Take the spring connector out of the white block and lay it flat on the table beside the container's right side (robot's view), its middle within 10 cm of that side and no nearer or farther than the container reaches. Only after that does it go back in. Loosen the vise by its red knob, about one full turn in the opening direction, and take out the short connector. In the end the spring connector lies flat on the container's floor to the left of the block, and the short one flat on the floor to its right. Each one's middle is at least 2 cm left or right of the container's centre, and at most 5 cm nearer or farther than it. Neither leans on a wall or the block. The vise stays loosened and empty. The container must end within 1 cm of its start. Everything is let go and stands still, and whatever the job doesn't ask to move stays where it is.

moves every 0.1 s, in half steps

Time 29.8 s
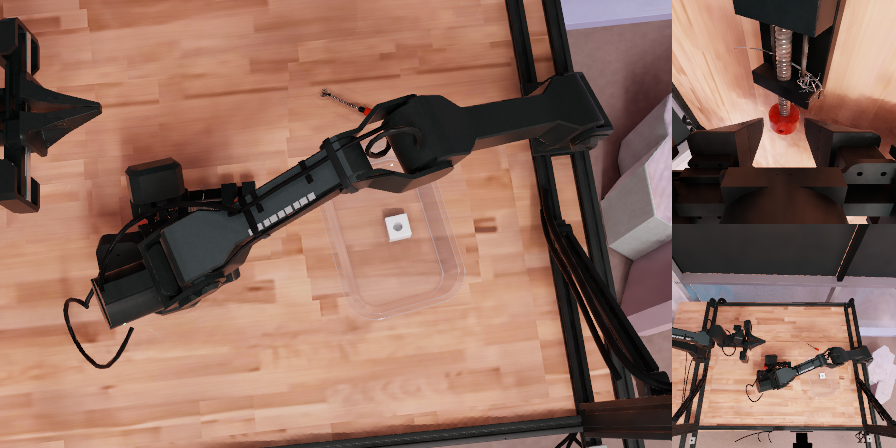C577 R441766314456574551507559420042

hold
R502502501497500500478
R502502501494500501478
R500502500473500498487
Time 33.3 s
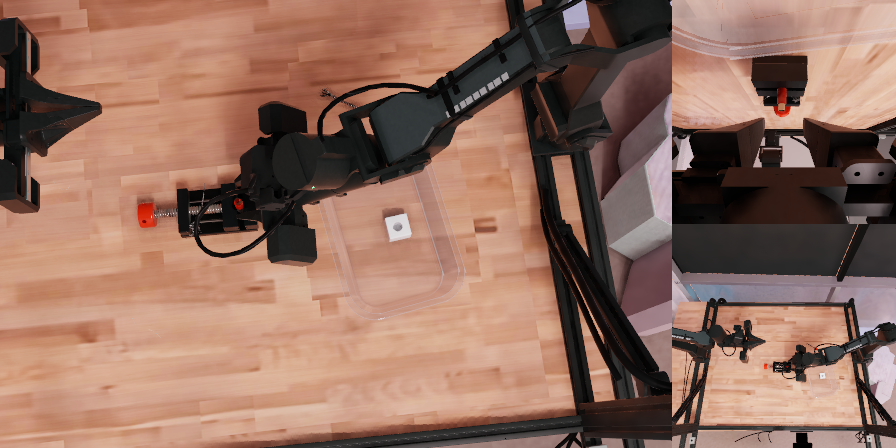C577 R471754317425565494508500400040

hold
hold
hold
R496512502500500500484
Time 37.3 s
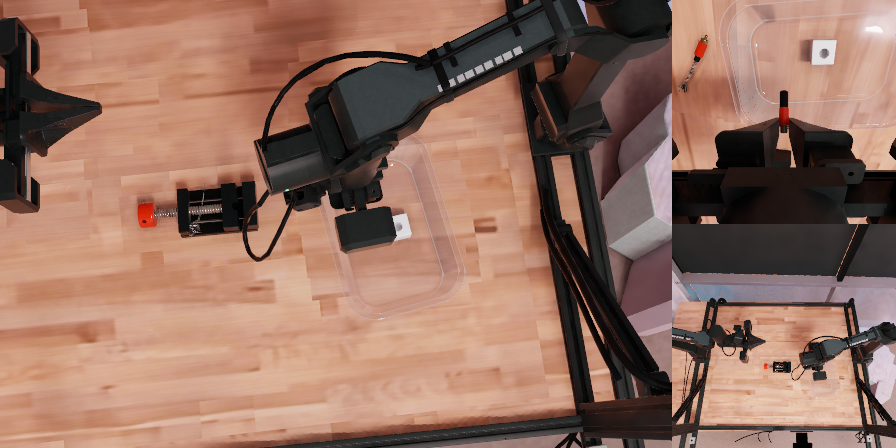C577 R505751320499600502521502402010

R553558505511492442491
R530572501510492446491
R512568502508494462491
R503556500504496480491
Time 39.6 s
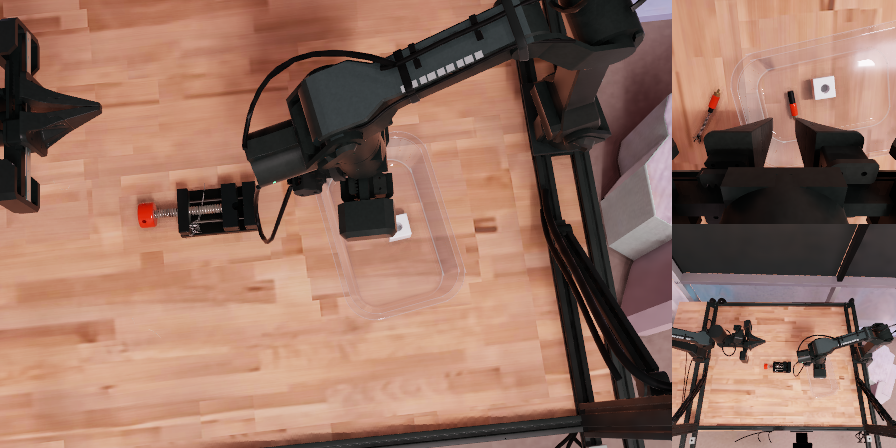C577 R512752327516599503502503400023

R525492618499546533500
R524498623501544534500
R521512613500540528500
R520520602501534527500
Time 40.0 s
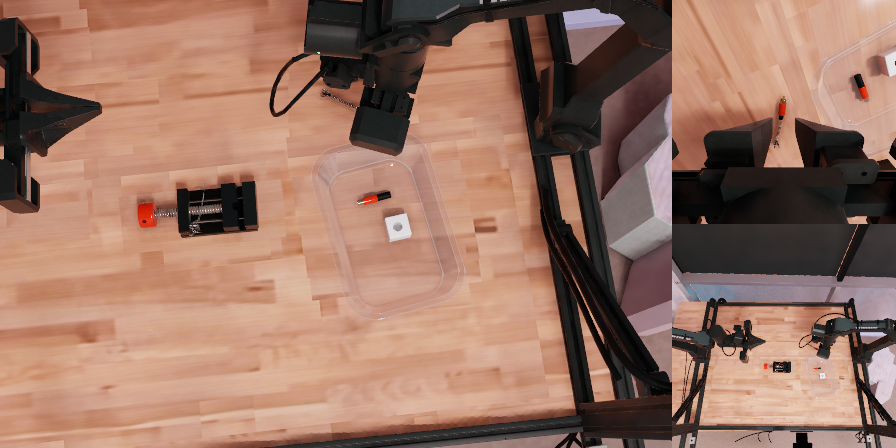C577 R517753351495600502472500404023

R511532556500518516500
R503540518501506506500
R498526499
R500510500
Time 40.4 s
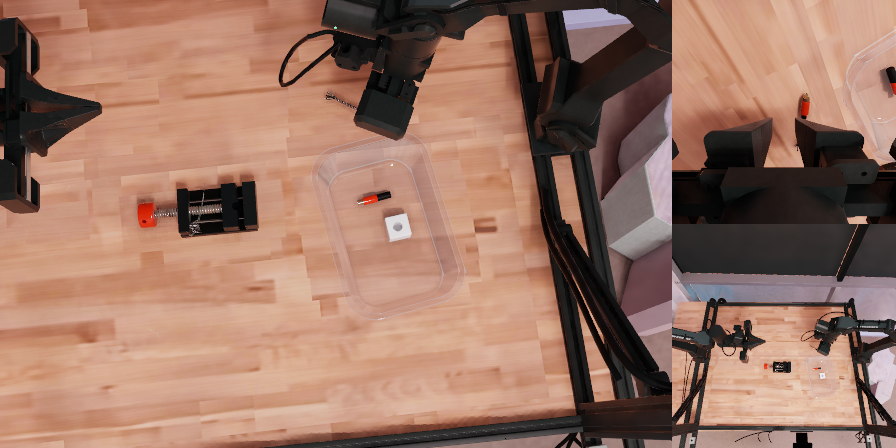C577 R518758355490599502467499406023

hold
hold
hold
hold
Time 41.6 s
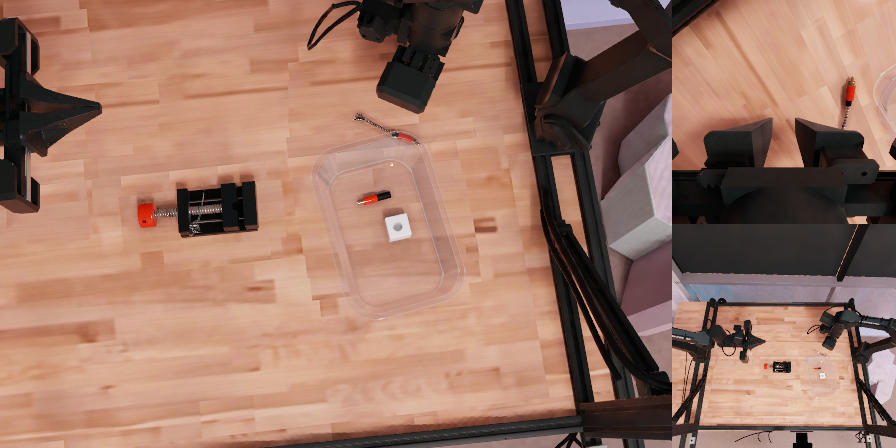C577 R529758363500600500459500409023

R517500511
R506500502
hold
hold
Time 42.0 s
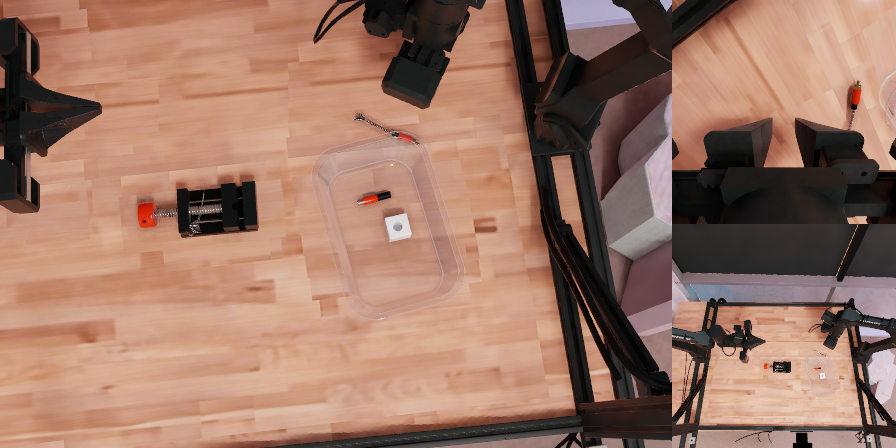C577 R530758364501600500459500409023

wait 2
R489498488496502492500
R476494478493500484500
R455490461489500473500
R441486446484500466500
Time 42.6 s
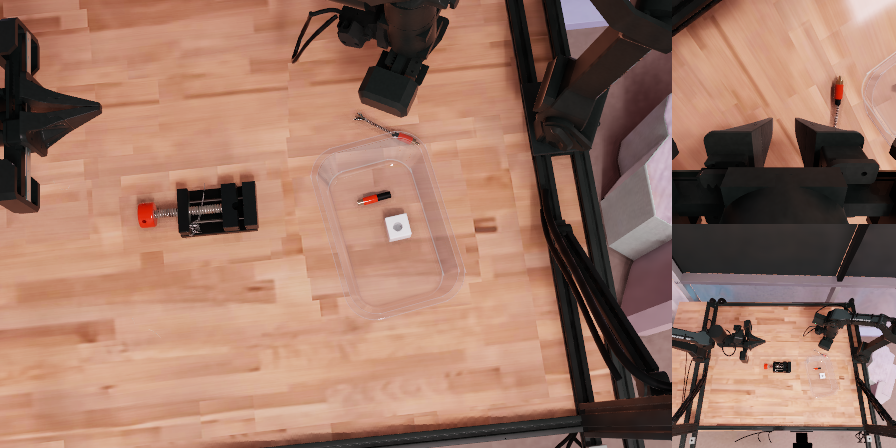C577 R523757359514599494459501409023

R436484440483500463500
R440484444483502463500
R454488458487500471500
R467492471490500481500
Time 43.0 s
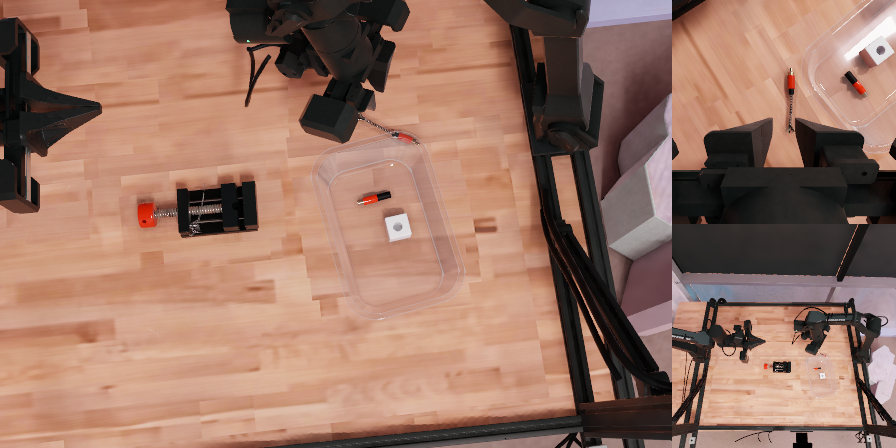C577 R512754349536592485458501409023

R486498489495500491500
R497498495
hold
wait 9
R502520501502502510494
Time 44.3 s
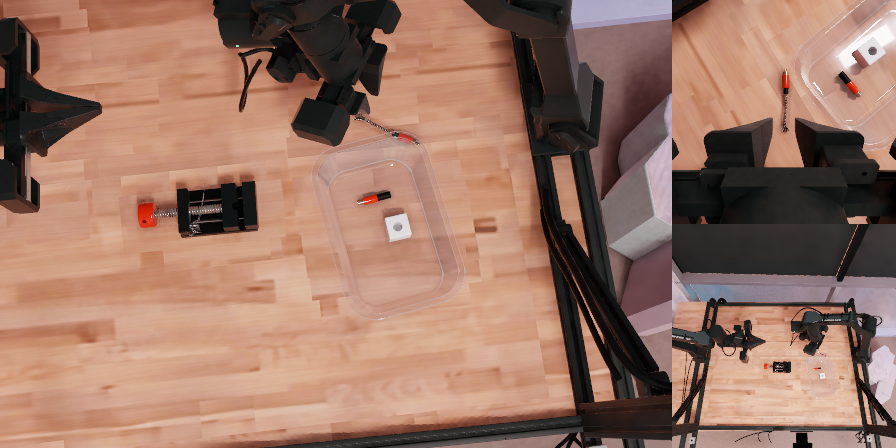C577 R512754348537591483458501409022

R502540501503502518494
R504556501504502524500
R504562501504502527500
R507552498503502518500
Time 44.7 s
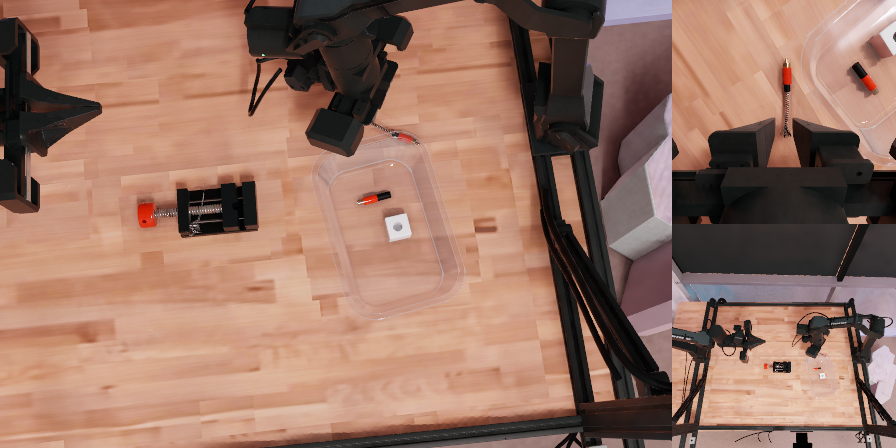C577 R513765348523596485457496410018

R505542494502500507500
R504526495
R503520497
R501510498
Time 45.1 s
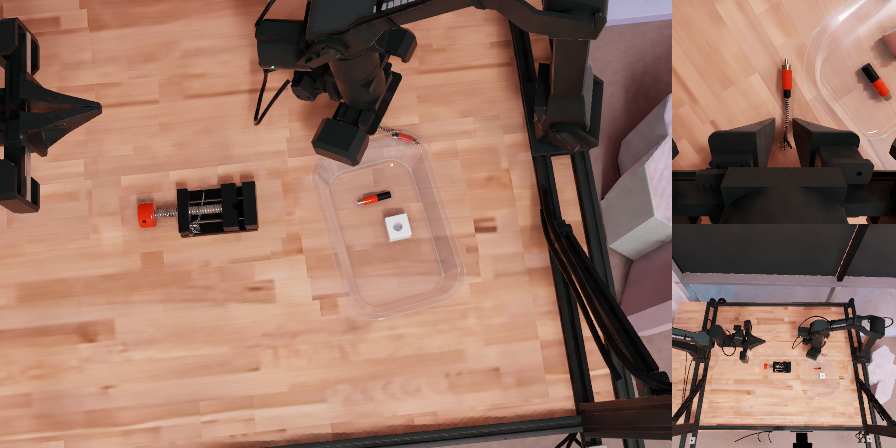C577 R514770347521597486457496410018

hold
hold
hold
hold
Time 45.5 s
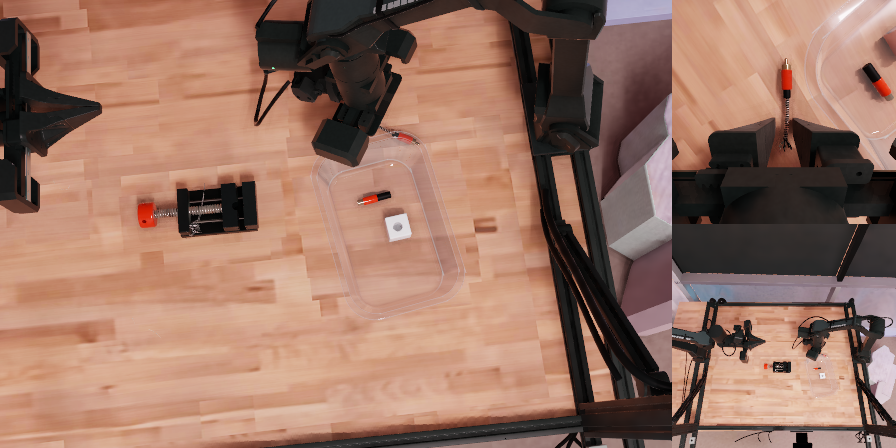C577 R514770347521597486457496410018

R499500502499500502482
R500500500500500500482
R500500500500500500493
hold
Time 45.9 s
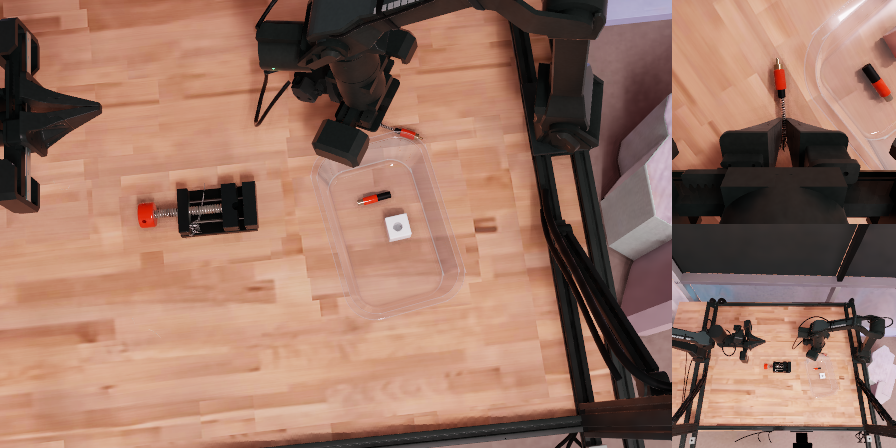C577 R514770347521597486457496410004

hold
hold
R502480501
R503462503
R505434507
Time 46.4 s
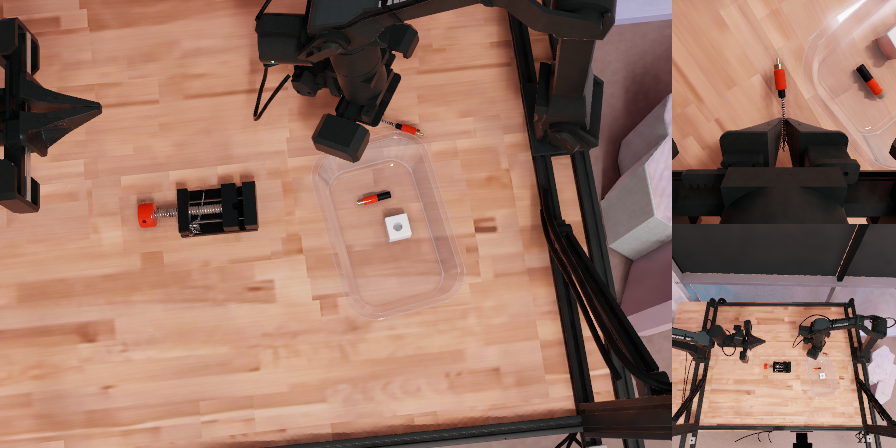C577 R514765347521597486457496410004

R505418509
R502426507
R502444504
R502472501
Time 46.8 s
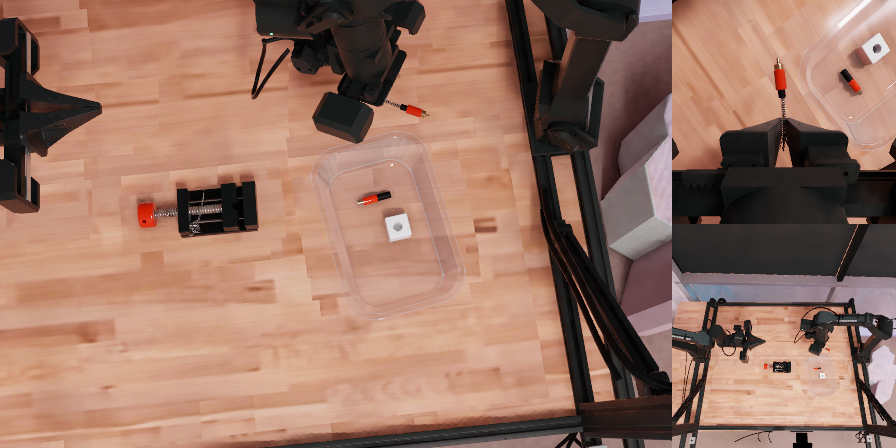C577 R514752348521597485457496410004

R500490500
hold
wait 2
R501500477500496500496
R500500453502494501496
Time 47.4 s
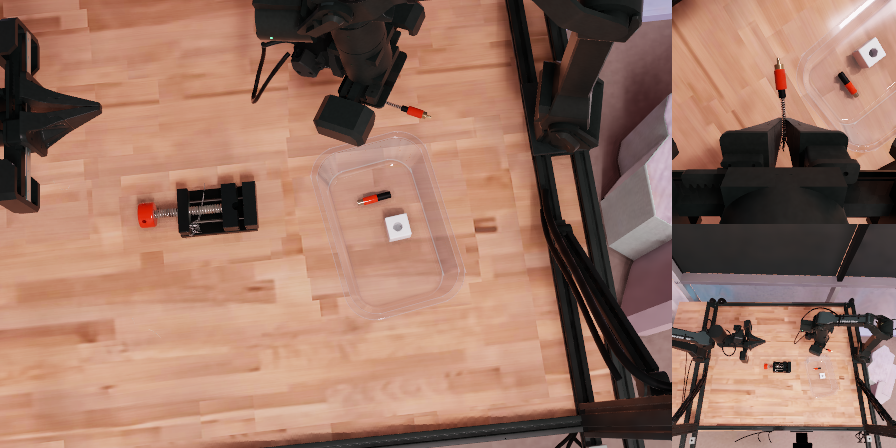C577 R515752346521597486459496409004

R500500415502488501496
R501498388503484503496
R501498369503482503496
R499496368503482503496
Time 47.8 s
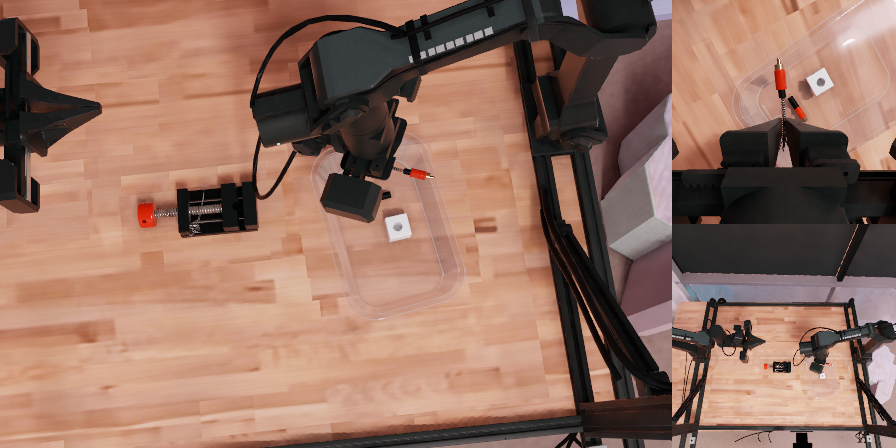C577 R515752323521597492469498405004

R498500369503480503496
R498506369503480503496
R498540408503482503496
R497568446503482503496
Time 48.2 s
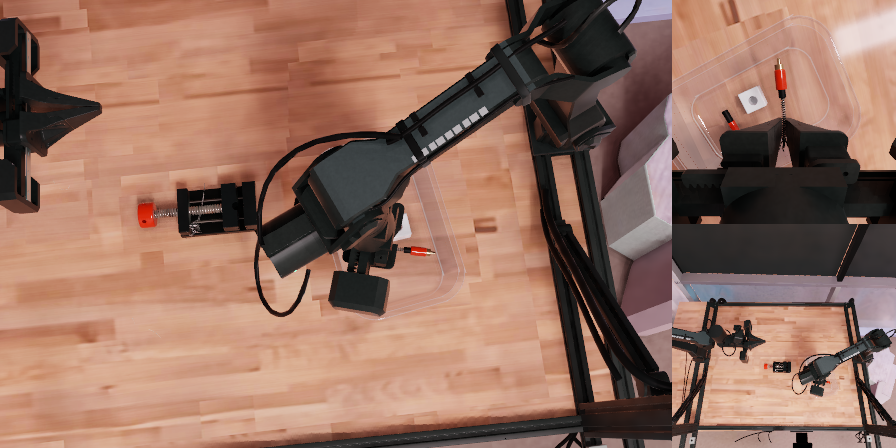C577 R514757302520598496482500402004

R500576482502486501496
R499568494502490501496
R499546502
R498528499
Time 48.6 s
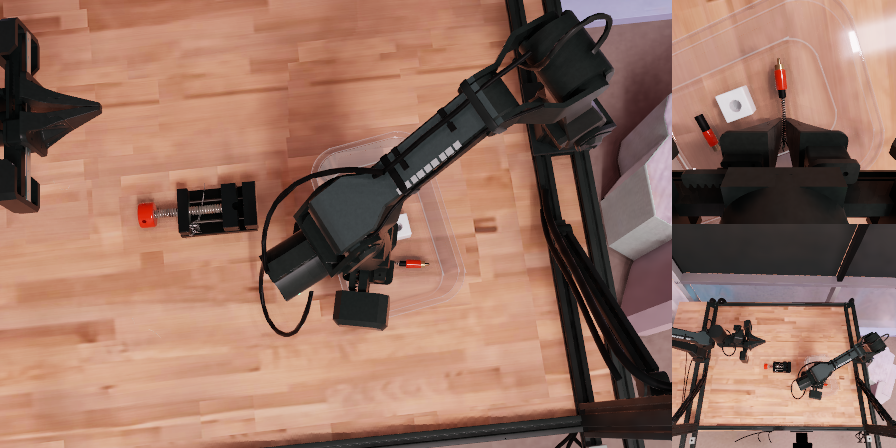C577 R514768300519598498488501401004

R498510499
R500504500
hold
hold
R500500500500500500515
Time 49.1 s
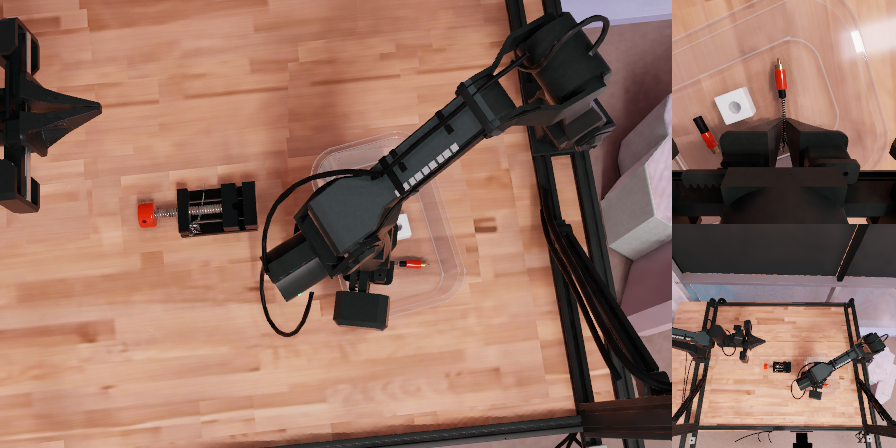C577 R514769300520598499488501401005

R500500500500500500515
R500500500500500500512
hold
hold
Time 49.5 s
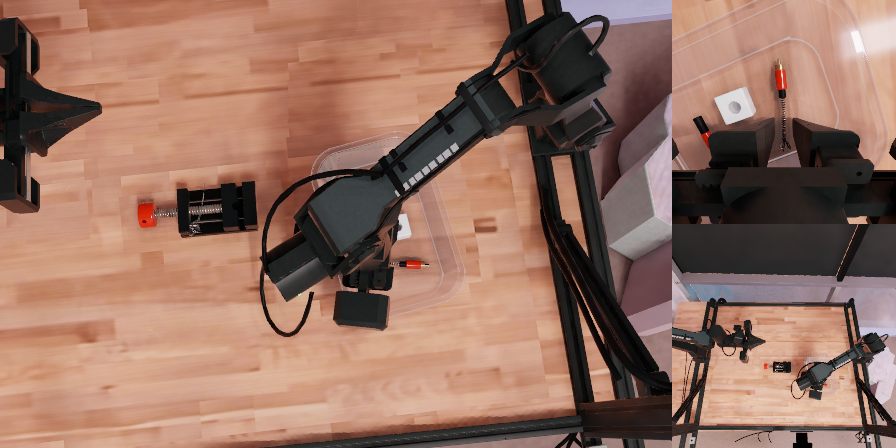C577 R514769300520598499488501401018

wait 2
R500482500500500503500
R500464500501500506500
R500436500502500520500
R500418503503498531500
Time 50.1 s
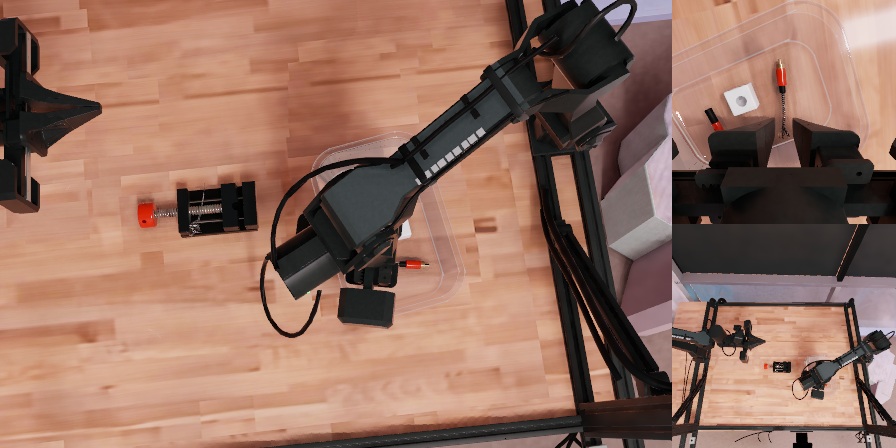C577 R514760300511599499489501401018

R510410519505498545500
R519410536504498552500
R533418555504498558500
R539426563504498558500
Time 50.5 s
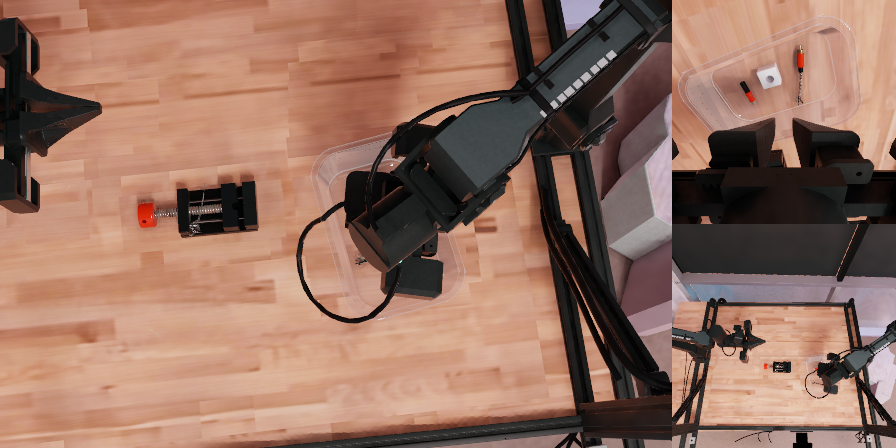C577 R519743308474597502491500400018

R539436563505498553500
R534438556504498549500
R526454541504498537500
R518470528503498525500
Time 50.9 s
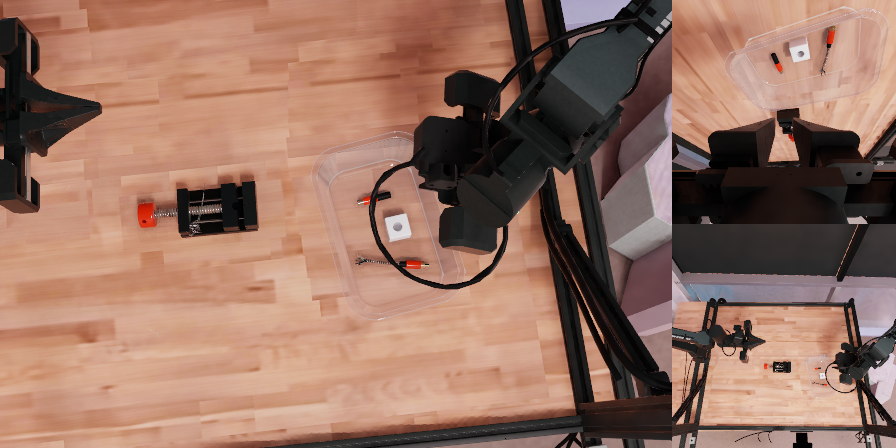C577 R525732318446584504493501400018

R510486513501500511500
R502496504
R500500500
hold
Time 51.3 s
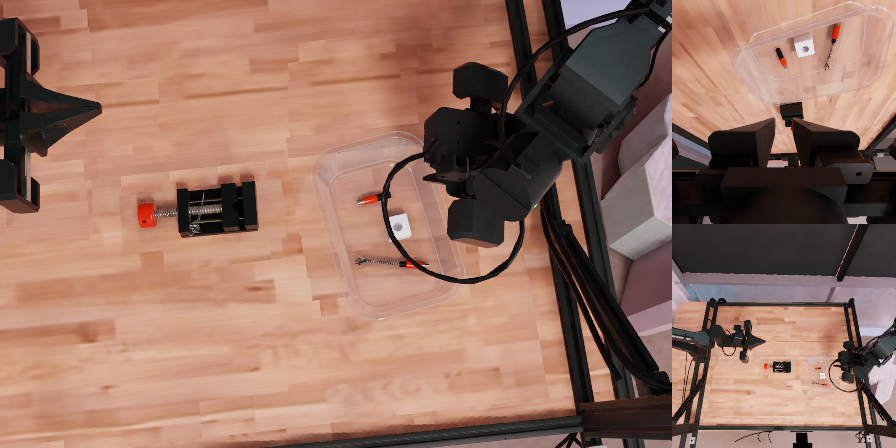C577 R526731319444582504493501400018

hold
hold
hold
hold
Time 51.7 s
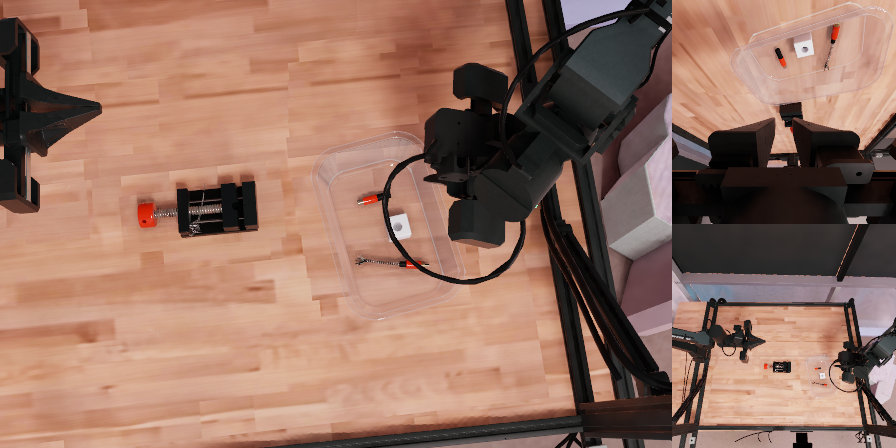C577 R526731319443582504494501400018

hold
hold
hold
hold
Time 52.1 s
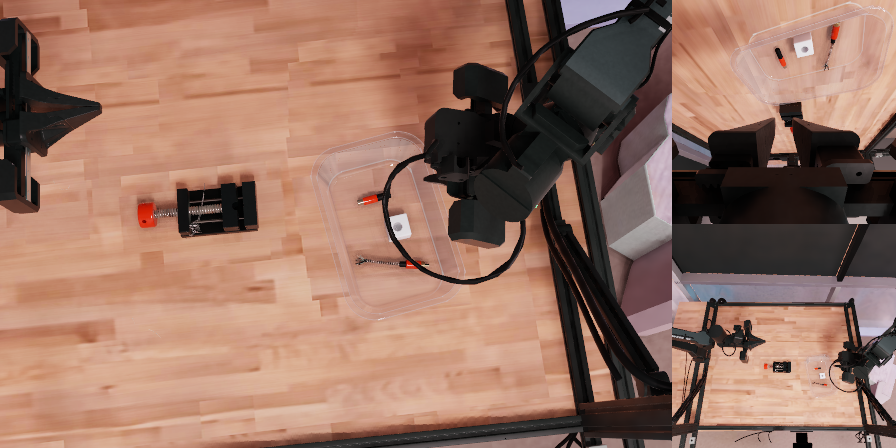C577 R526731319443582504494501400018

hold
hold
hold
hold
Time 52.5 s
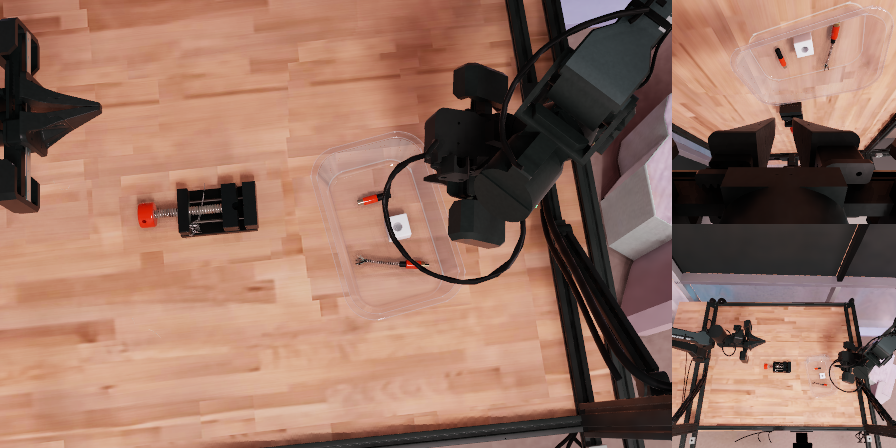C577 R526731319443582504494501400018

done
